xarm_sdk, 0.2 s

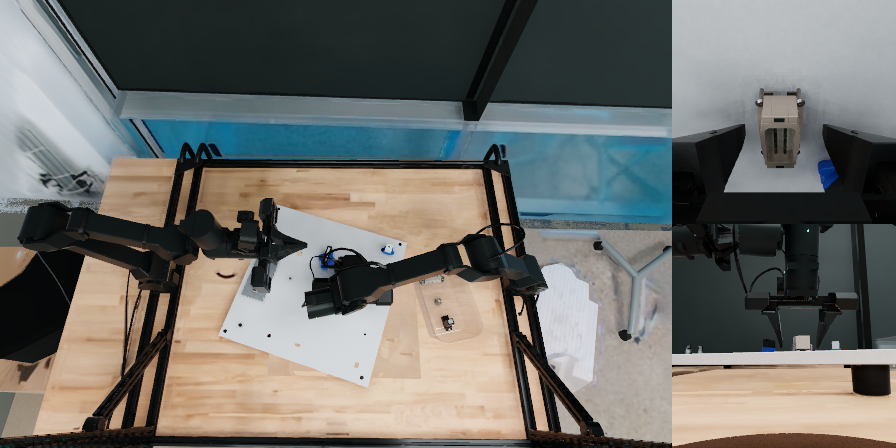R 435 35 56, 1 -35 -94, 100 1 1, 63. Camera 466 308 1027, 1 -42 -91, -100 -2 0
arm.set_servo_cartesian([434.8, 34.6, 55.6, 179.4, 20.3, 90.6])
arm.set_gripper_position(666)

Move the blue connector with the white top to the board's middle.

arm.set_servo_cartesian([432.2, 29.7, 90.1, 178.8, 20.1, 96.2])
arm.set_gripper_position(676)
